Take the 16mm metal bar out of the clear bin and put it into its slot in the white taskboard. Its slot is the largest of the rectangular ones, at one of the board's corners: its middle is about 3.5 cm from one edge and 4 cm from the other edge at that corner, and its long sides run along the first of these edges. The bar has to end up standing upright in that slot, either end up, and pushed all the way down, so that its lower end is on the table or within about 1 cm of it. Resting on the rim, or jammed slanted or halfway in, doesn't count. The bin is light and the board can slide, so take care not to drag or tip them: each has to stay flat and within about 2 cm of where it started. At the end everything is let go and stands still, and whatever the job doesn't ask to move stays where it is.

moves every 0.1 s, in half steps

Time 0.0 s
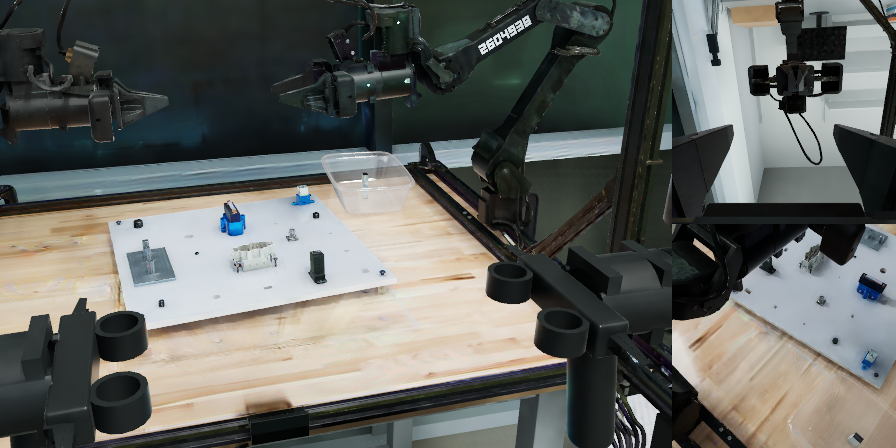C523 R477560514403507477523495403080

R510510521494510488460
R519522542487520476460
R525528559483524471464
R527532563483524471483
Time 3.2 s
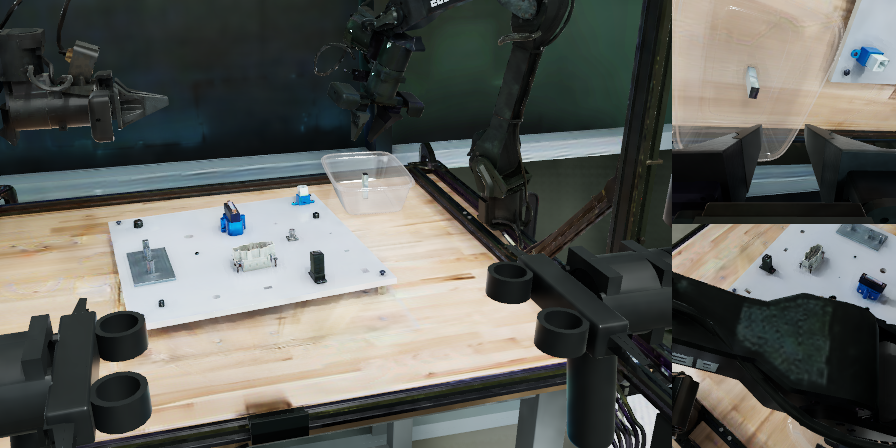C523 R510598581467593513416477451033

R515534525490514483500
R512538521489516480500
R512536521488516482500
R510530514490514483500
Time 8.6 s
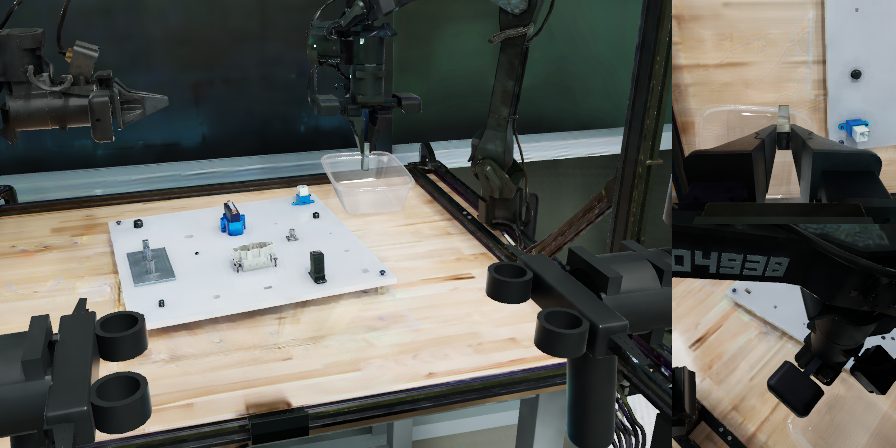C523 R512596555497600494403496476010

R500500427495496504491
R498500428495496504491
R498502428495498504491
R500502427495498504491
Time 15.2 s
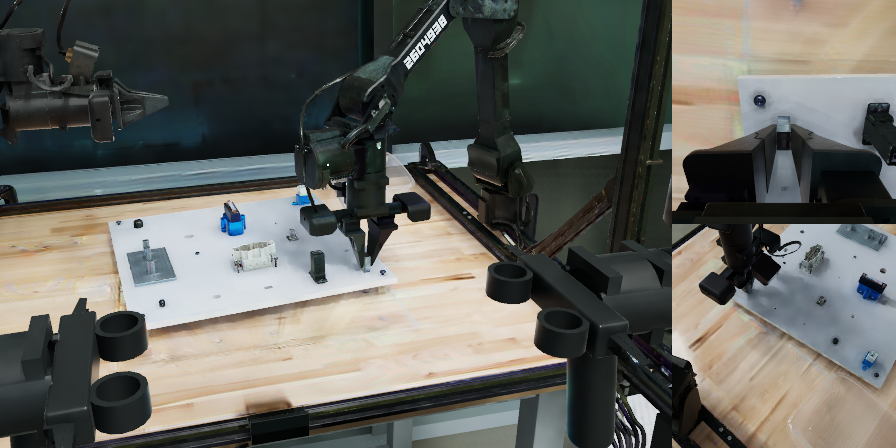C523 R510621493499600501406499466010

R500510500
R500506500
hold
hold
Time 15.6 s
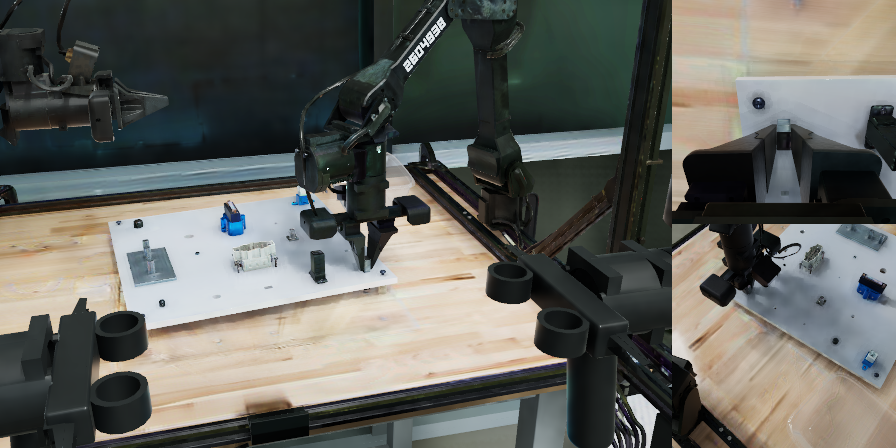C523 R510622493499600501406499466010

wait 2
R500500500500500500517
R500500500500500500517
R500500500500500500515
hold
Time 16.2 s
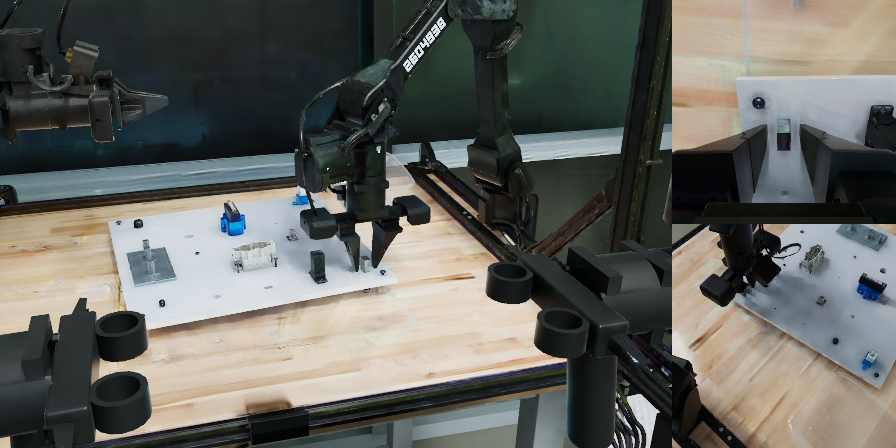C523 R509622493499600501406499466025

hold
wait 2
R502482501
R500464500
R498450499
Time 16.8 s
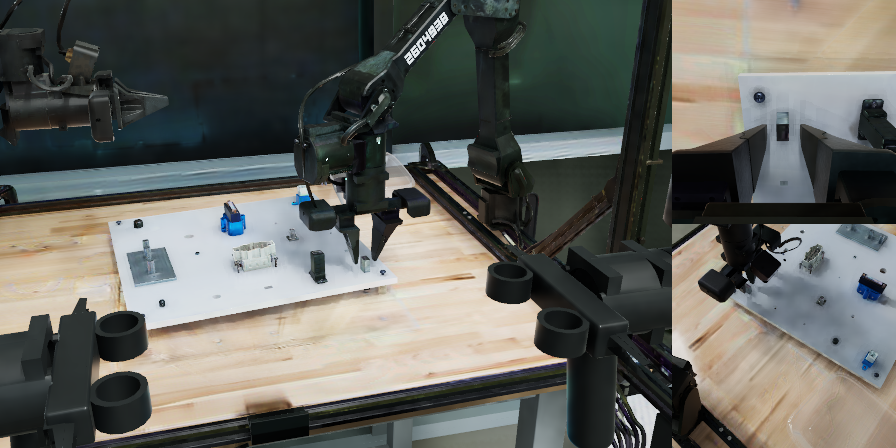C523 R509617493499600501406500466026

R500446500
R500444500
R502442501
R498442499
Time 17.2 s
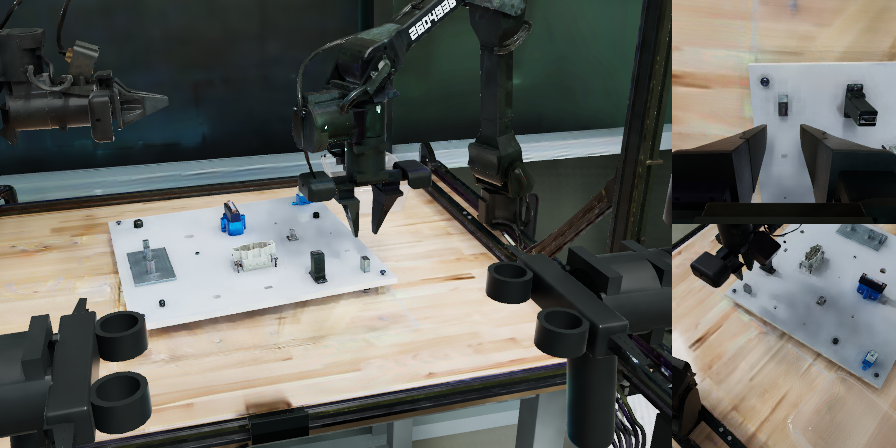C523 R509606493499600501406500466026

R498444499
R500468500
R500488500
hold
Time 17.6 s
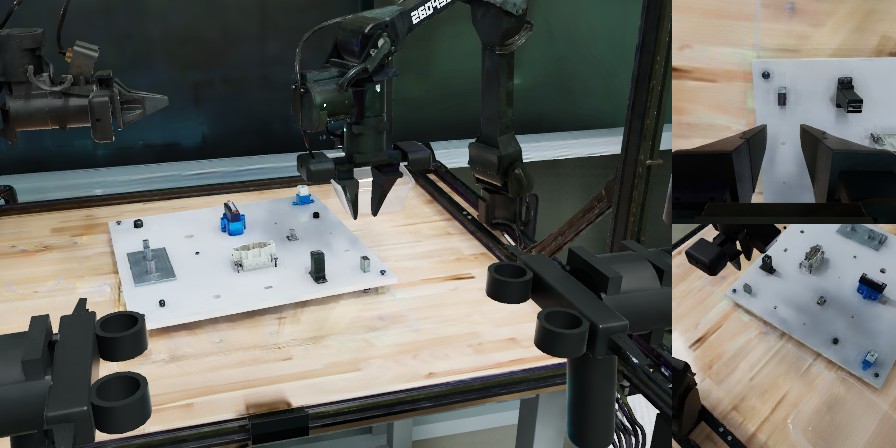C523 R509601493499600501406500466026

hold
hold
hold
hold
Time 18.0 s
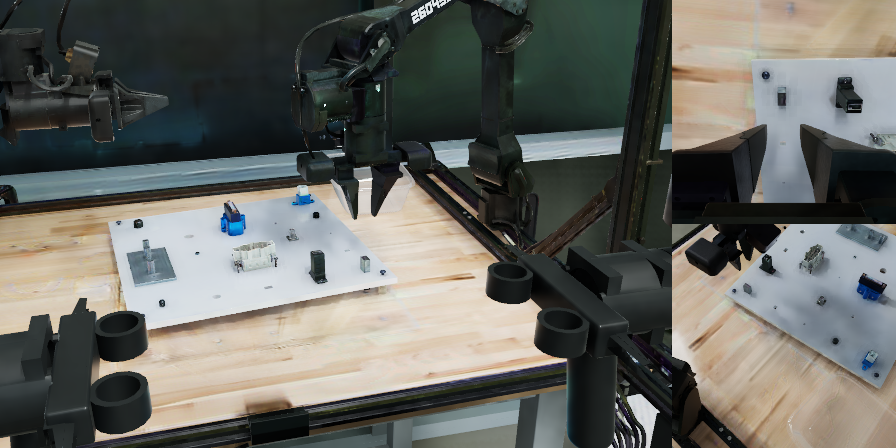C523 R509601493499600501406499466026

hold
hold
hold
hold
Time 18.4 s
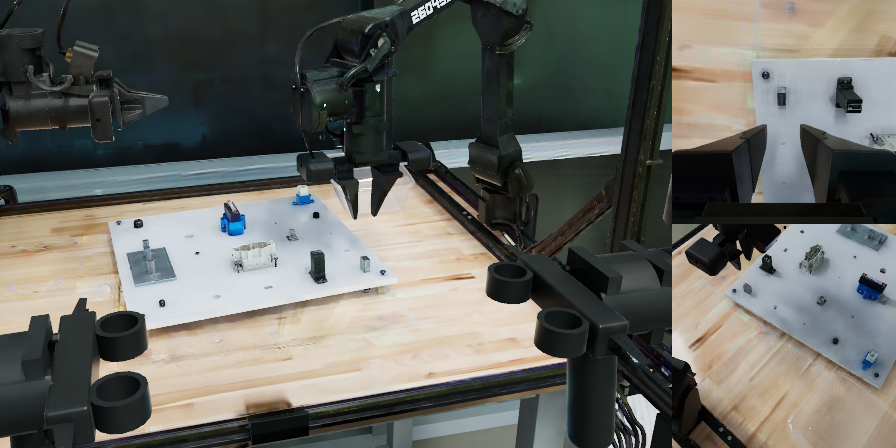C523 R509601493499600501406499466026

hold
hold
hold
hold
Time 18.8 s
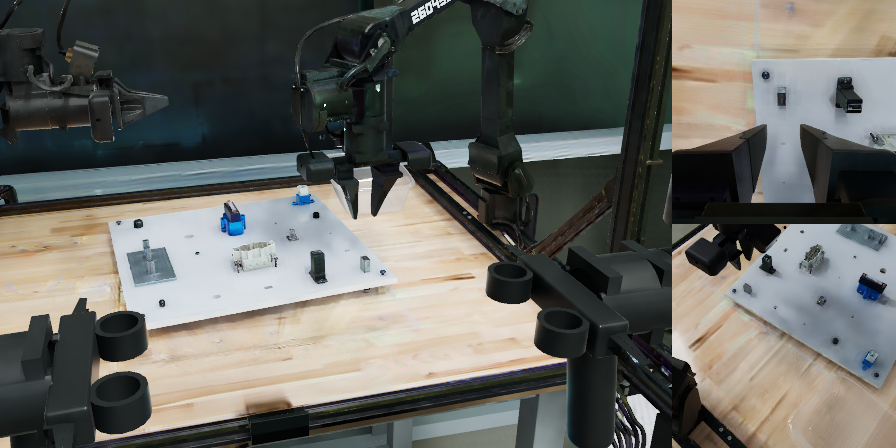C523 R509601493499600501406499466026

done
